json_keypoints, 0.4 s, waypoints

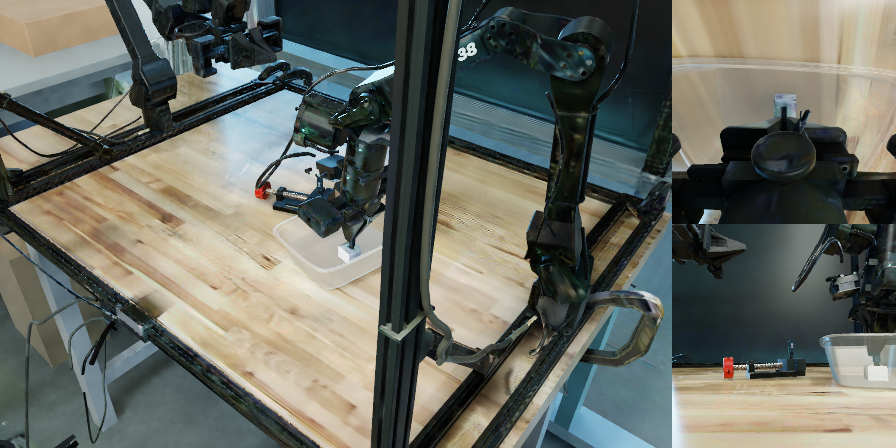R 310 71 50, 17 -1 -99, 15 99 1, 6. Camera -154 655 601, 53 -62 -58, -76 -65 0
{"arm": {"points": [289.9, 72.6, 167.8, 308.0, 58.0, 49.4, 311.8, 83.7, 49.6]}}

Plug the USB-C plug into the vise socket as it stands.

{"arm": {"points": [285.6, 72.7, 158.7, 306.6, 60.8, 40.7, 309.5, 80.6, 40.9]}}
